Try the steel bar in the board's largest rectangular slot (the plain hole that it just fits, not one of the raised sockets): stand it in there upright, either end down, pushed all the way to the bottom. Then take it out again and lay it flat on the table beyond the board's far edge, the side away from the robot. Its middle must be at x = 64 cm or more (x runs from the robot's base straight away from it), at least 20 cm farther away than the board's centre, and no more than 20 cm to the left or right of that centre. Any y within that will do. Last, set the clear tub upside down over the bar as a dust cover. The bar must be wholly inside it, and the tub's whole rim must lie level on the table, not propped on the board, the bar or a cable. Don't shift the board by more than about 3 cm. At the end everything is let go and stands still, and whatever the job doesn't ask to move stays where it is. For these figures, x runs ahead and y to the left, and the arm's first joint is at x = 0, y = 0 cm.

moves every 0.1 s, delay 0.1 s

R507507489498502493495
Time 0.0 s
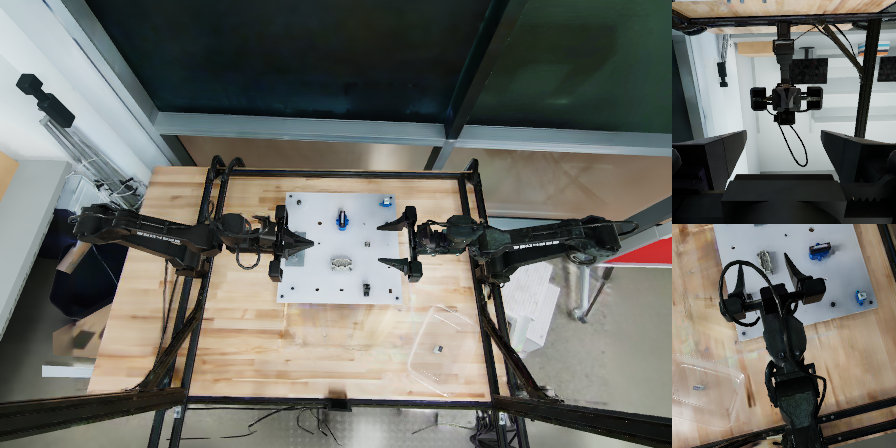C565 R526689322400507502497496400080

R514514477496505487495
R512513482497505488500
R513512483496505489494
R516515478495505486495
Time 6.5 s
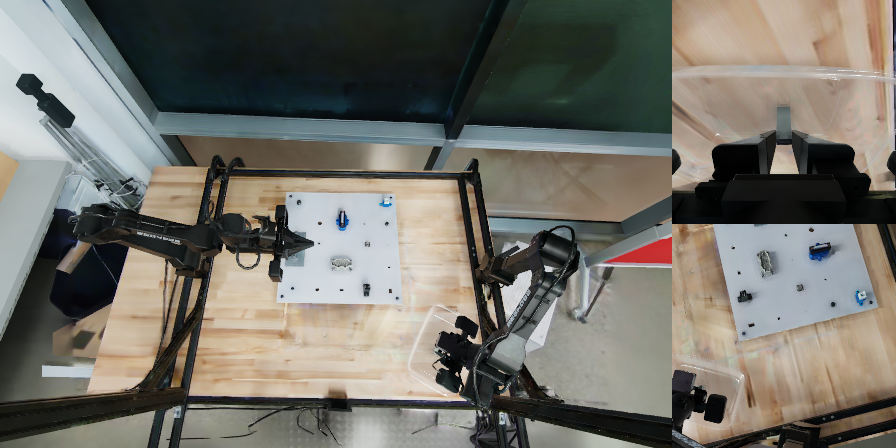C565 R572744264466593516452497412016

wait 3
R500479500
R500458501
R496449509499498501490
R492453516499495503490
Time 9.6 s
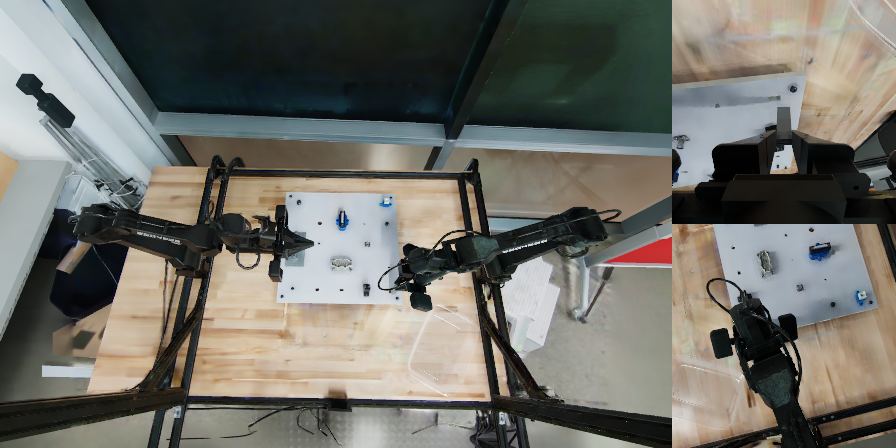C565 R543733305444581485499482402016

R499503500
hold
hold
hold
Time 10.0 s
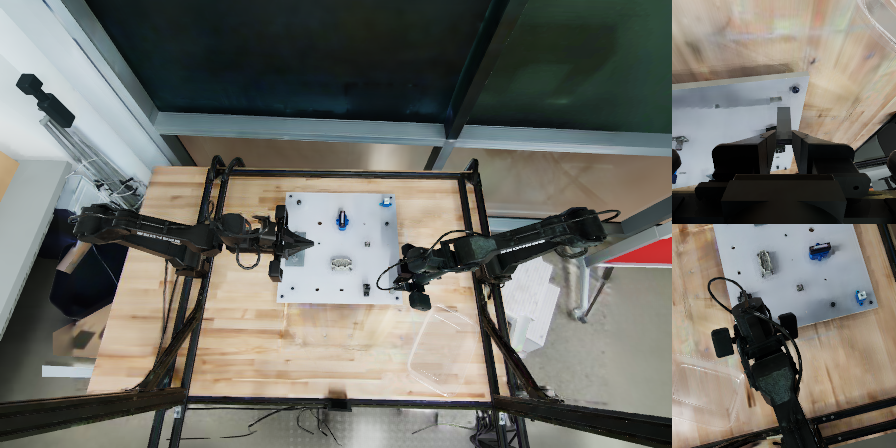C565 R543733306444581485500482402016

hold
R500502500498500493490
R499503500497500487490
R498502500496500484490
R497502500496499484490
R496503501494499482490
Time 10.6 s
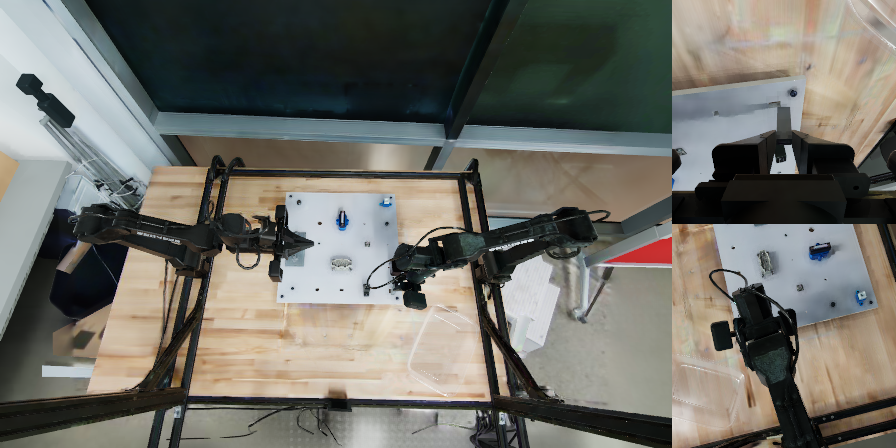C565 R542734306461590480496477403016

R495504502493500481490
R495506501495501481490
R495506501498500482490
R497507501500500489490
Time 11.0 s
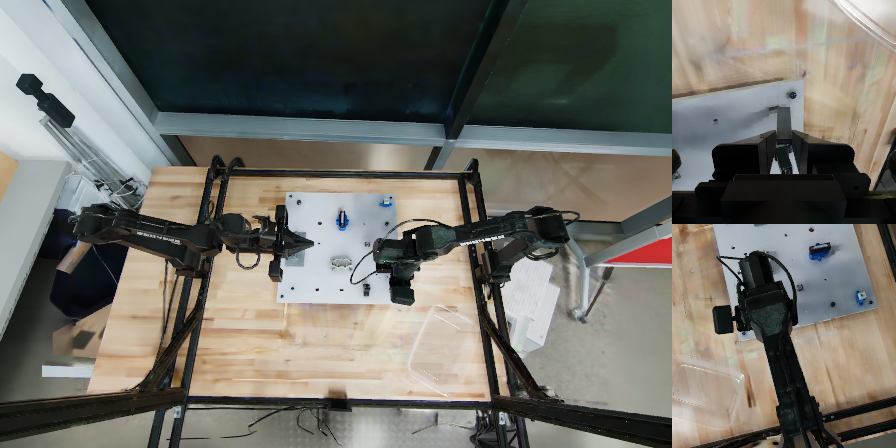C565 R539737306485595474489472405016

R498506501500500497490
R498505503
R497503506
R496502507
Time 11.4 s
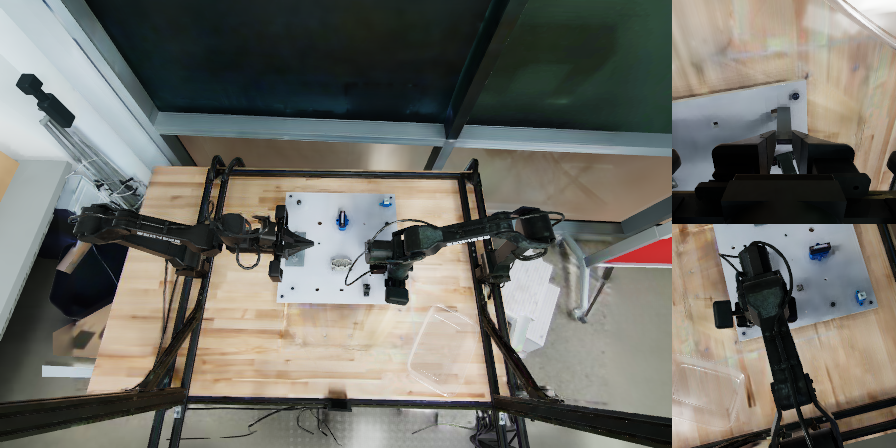C565 R539738307488596474488473405016

R495501507
R498501504505499505490
R500499501510498510490
R502500499513498512490
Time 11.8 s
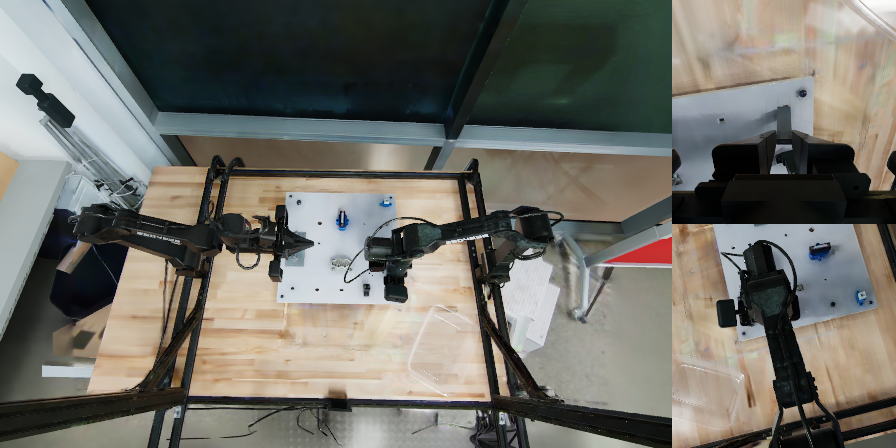C565 R539739308483596479492477403016

R502500498513498512490
R502501498512499512490
R502501499511500512490
R501500499507501508490
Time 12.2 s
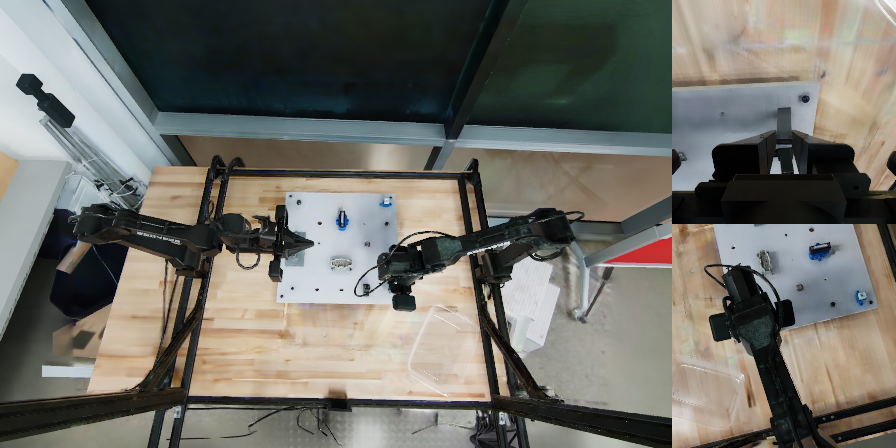C565 R540739307468595494497492400016

R501501499505501506490
R501501499504501506490
R501502499503500504490
R501504499
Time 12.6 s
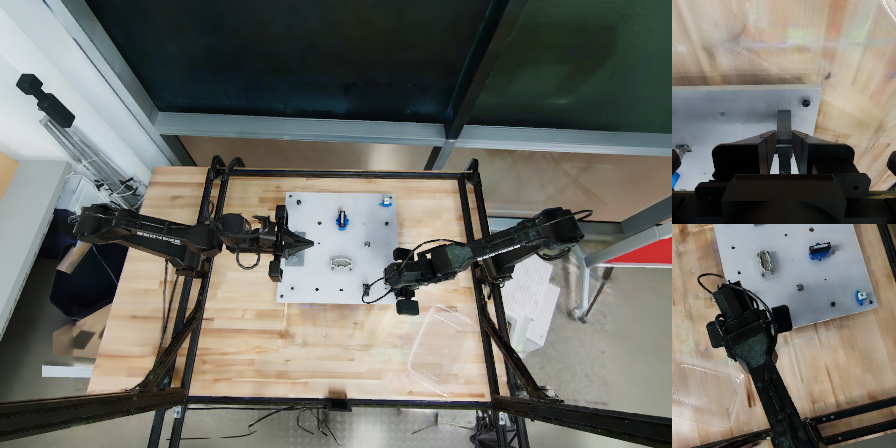C565 R540740306461592500497498400016

R500503499
hold
hold
hold
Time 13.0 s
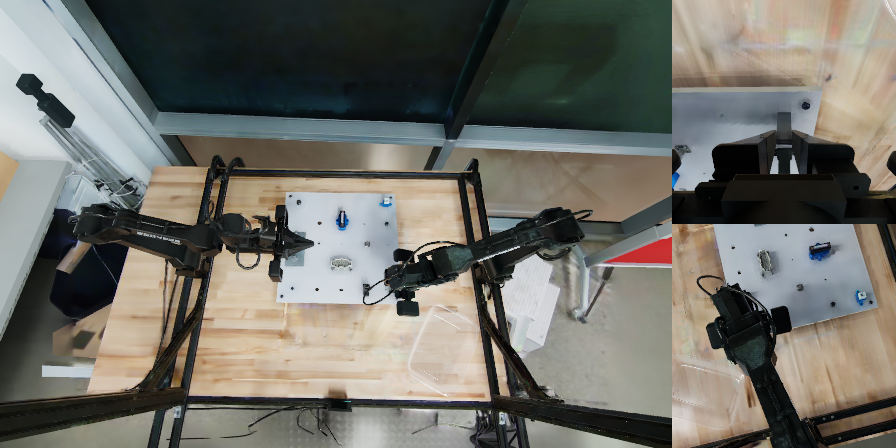C565 R540741306461592500497499400016

R500505500
R500509499
R500511500
R500510500
R500507500
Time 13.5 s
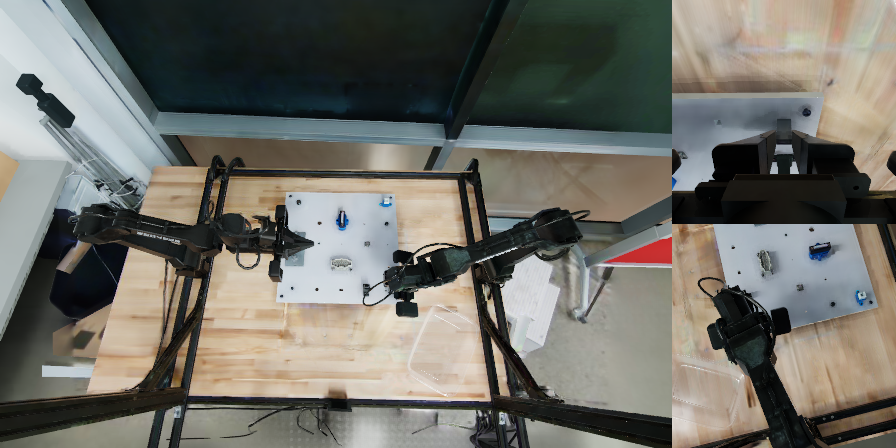C565 R540744306461592500497499400016

R500505500
R501503500
R501502500
R500501500500500500514
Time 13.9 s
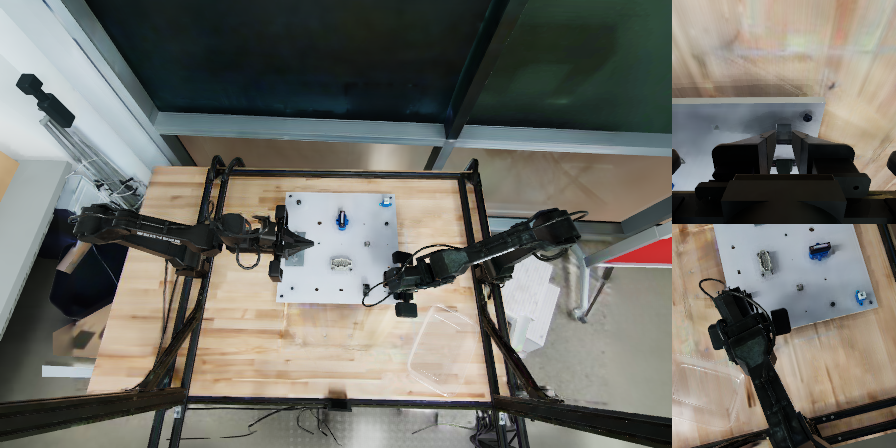C565 R540745306461592500497499400016

R501501501500500500512
R501501500500500500510
hold
hold
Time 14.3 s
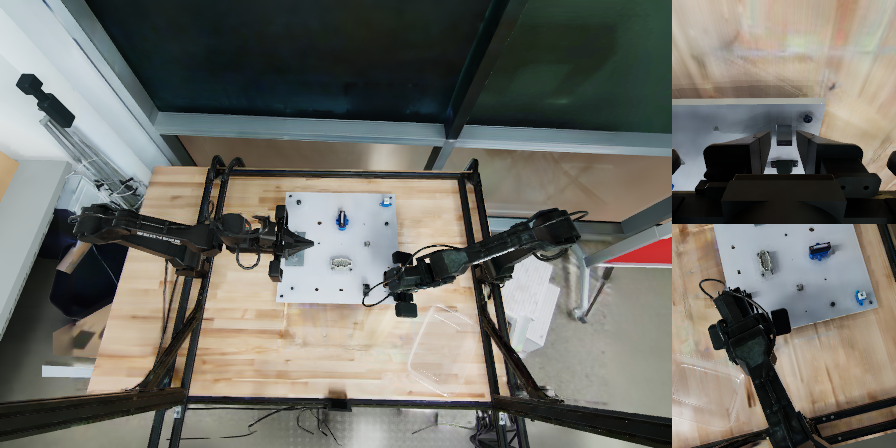C565 R540746306461592500497499400026

hold
R501500500500500493500
R502499500500500485500
R501498499500500482500
R502498499499500482500
R502499499499500483500
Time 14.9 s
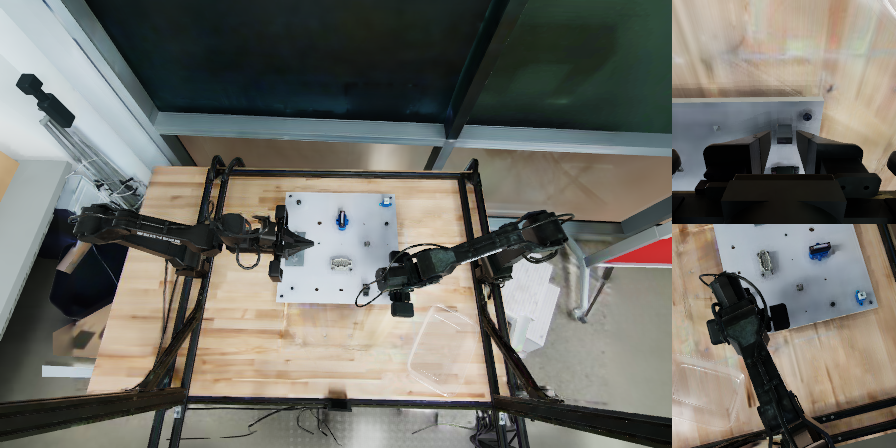C565 R541745306481598500496499400026

R502499500500500483500
R502500500500499482500
R502500500500499482500
R503500500500500482500
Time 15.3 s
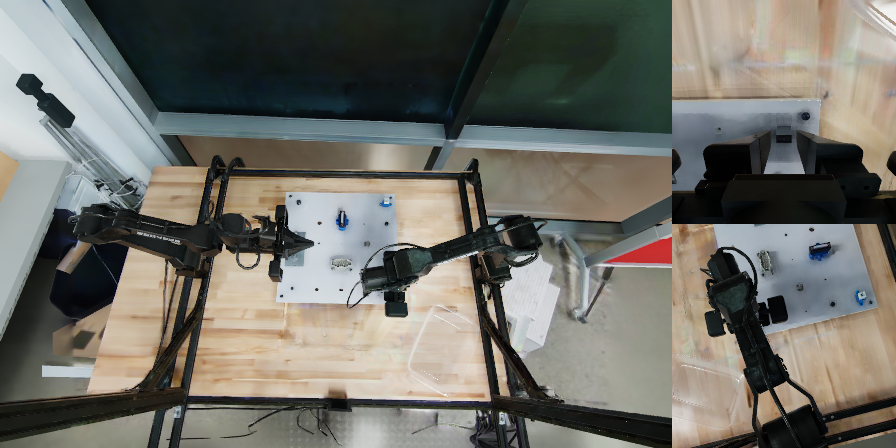C565 R541745306506600500496500400026

R505500500500500481500
R503500499499500489473
R502500500499500496473
R500500499500500500485
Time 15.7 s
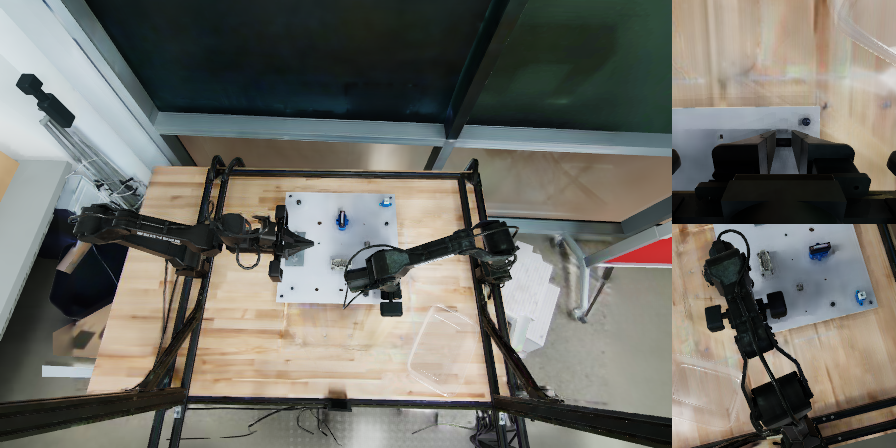C565 R542745306522597499496500400016

R499500500500500500485
R499500499500500500485
R500490499
R500478500
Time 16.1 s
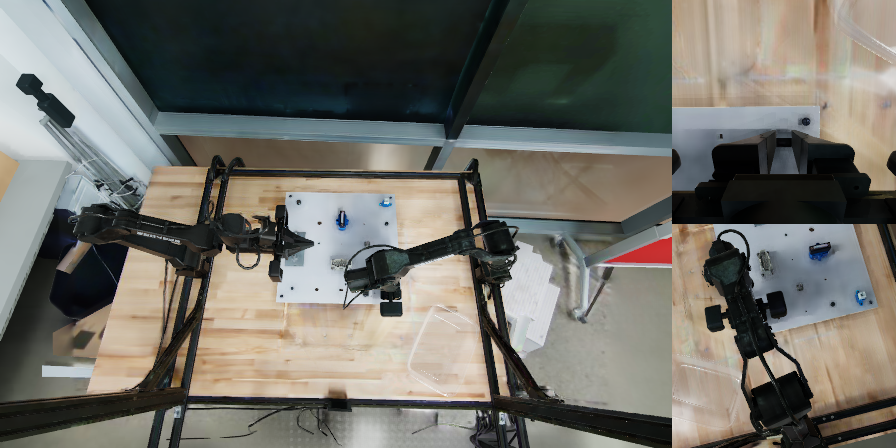C565 R542744306523597499496500400016

R499471499
R499470499499500502490
R495466495500500507490
R491462492500500513490
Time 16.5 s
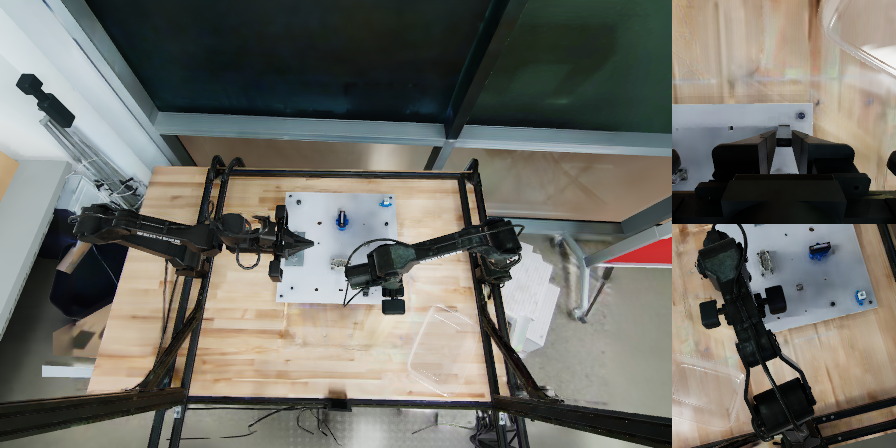C565 R541732305519598499496500400016

R493475494500500509490
R498492499
R500500500
hold
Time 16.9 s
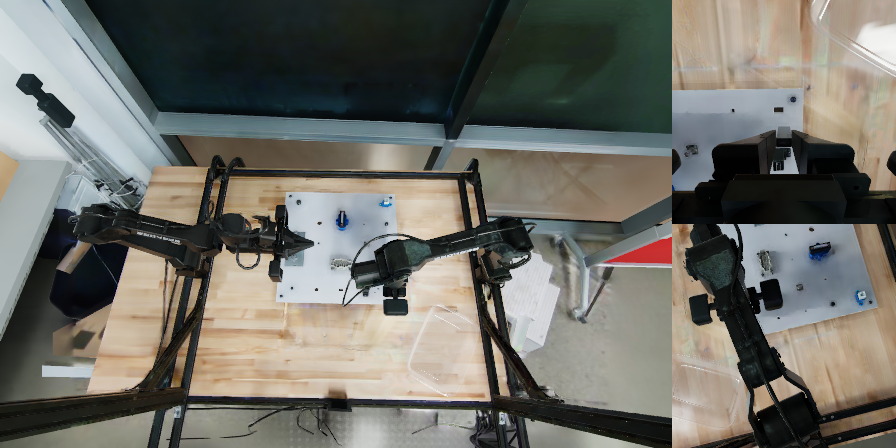C565 R539726304511599499495500400016

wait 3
R487494493500500507490
R476488485500499512490
R473486483500500514490
R471491484500500516490
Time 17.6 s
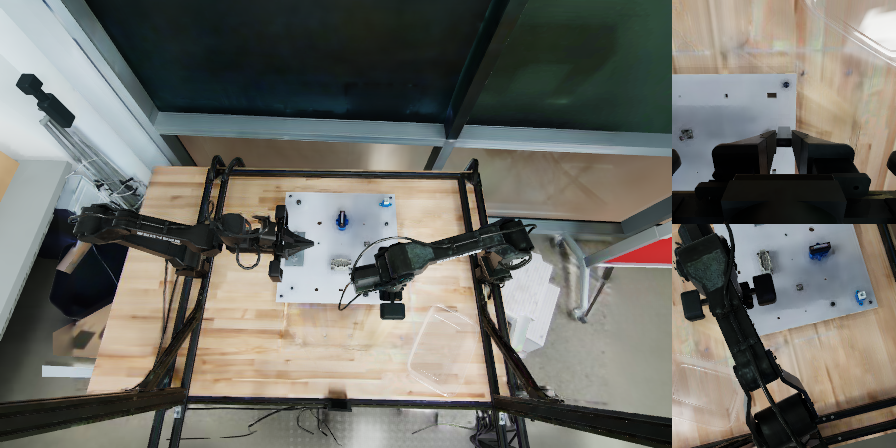C565 R533722299499600499497499400016

R469496484500499518490
R467500485501498520490
R469503486501498520490
R469504488501499520490
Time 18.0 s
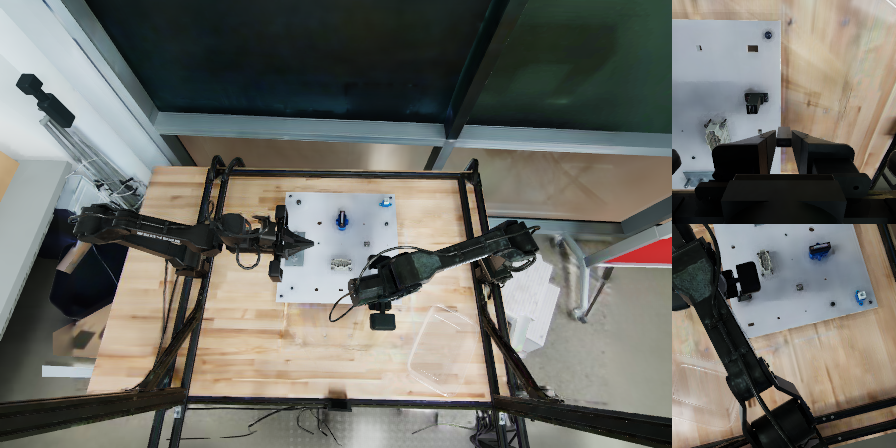C565 R520722293473596501499500400016

R469503488501499521490
R469503488501499520490
R470503487501498520490
R468504487501498520490
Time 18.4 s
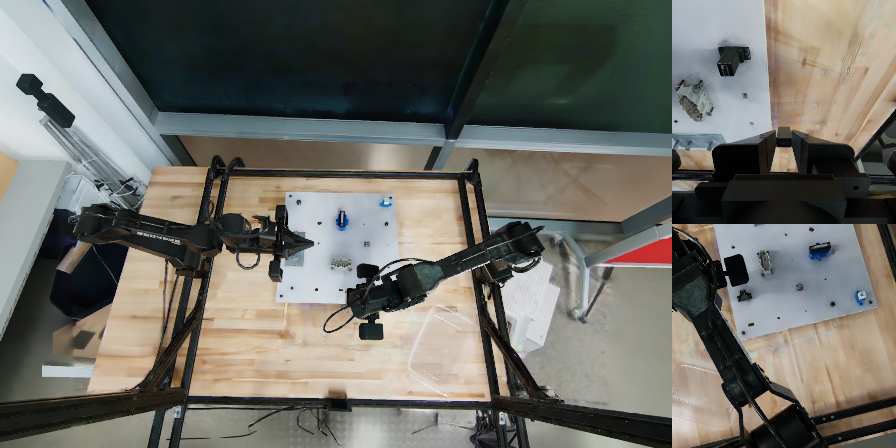C565 R510724289450587501500501400016

R467504488501498520490
R465506491502500518490
R465507494502500516490
R468507496502500513490
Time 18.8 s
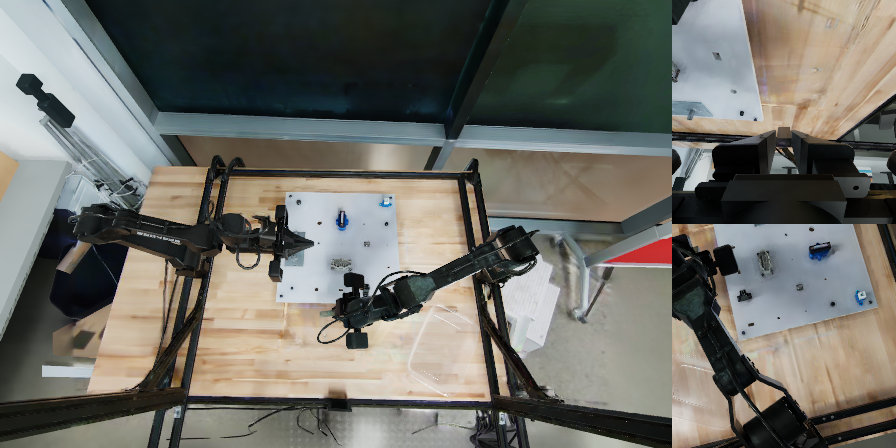C565 R496726285429571502501504400016

R468508498502501510490
R466509501502502508490
R464509501502502508490
R477505502501501505490
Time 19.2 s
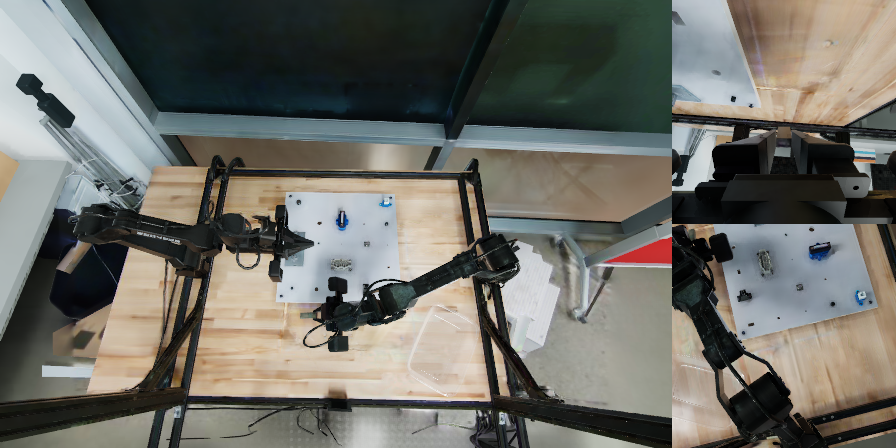C565 R481730285419559505499507400016

R477506501501501504490
R470508502502502505490
R464510504503502506490
R478507504502501503490
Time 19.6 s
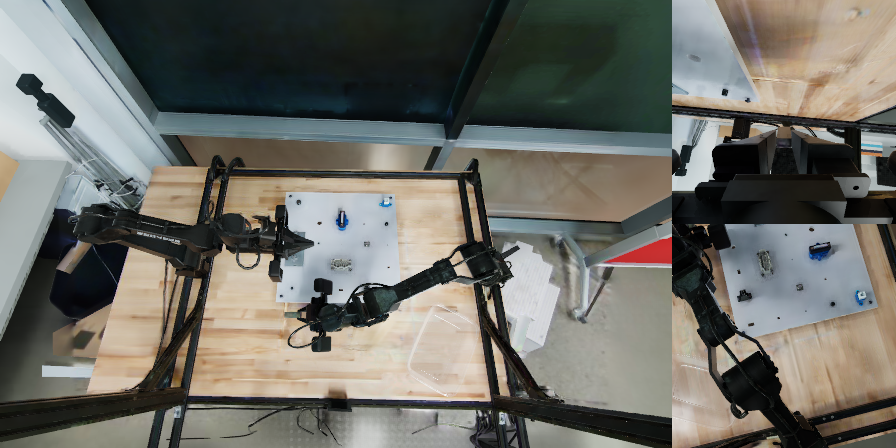C565 R470734286416554509496510401016

R477507503501501503490
R470508504501502504490
R465510504502502504490
R479506503501501503490
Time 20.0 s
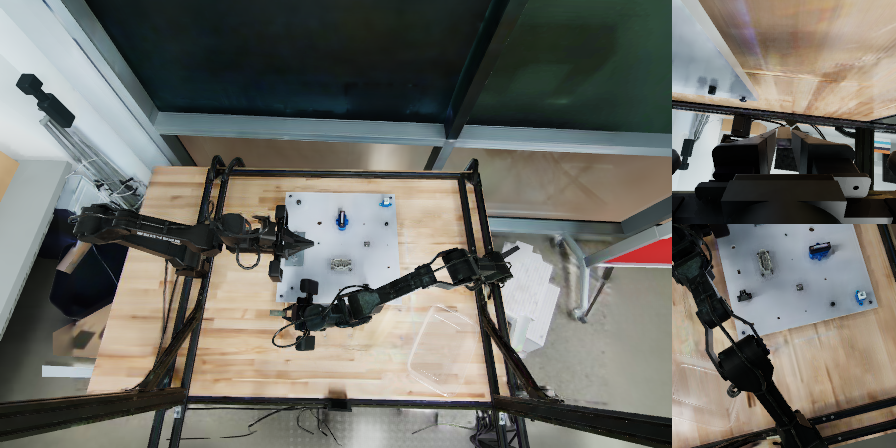C565 R459738288414550512493512401016

R479505507501501502490
R474509510
R471509512501501502490
R476507511
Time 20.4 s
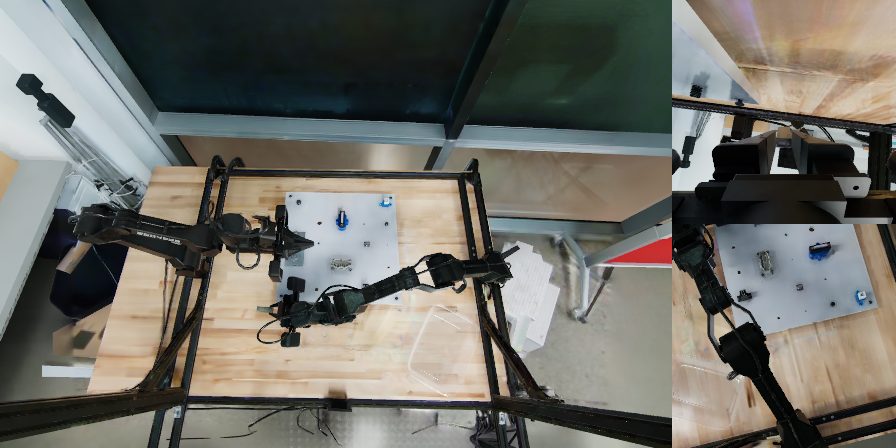C565 R450741292413548514491513401016

R481506509
R485504508
R488503507
R490503505
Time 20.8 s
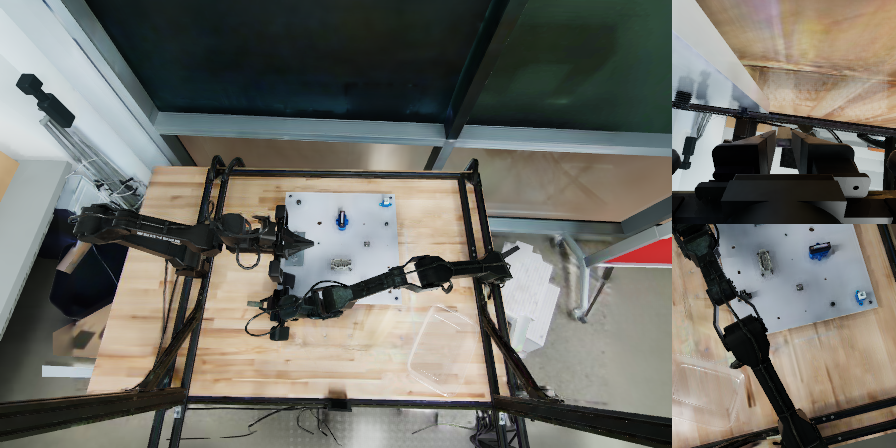C565 R443744295413547514491513401016

R492503503
R494503503
R497501502
R498502502
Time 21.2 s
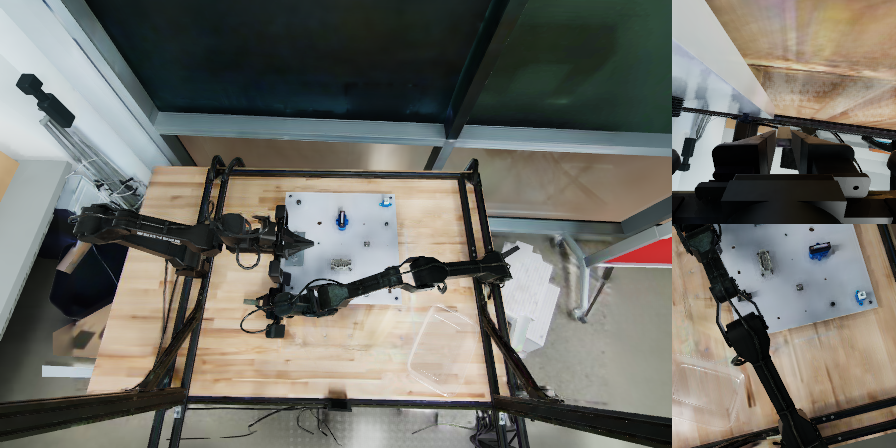C565 R441745296413547514491513401016

R497502503
R496503503
R497502503
R498501502
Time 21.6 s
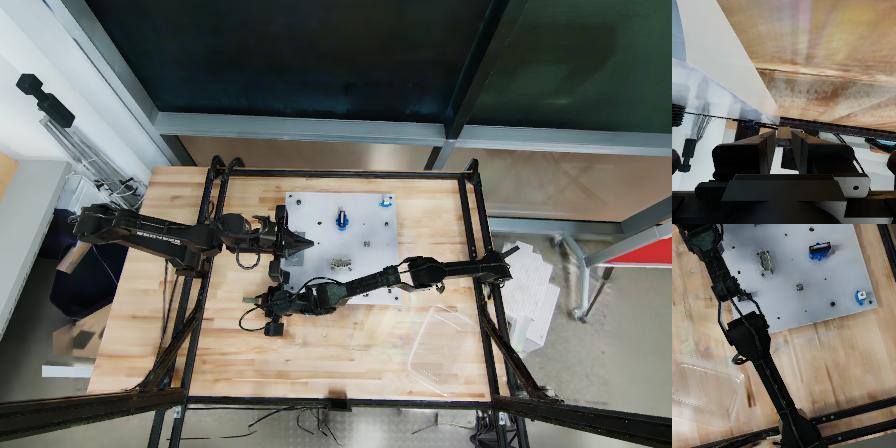C565 R440746298413547514491513401016

R499500501500500500517
R499499500500500500517
R500499499500500500514
hold
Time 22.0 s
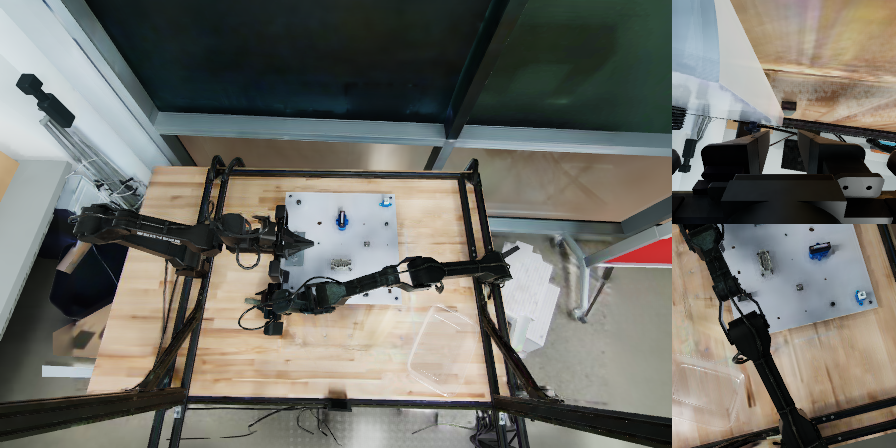C565 R440746298413547514491513401031

hold
hold
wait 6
R514489494500499500506
R529479488500499500506
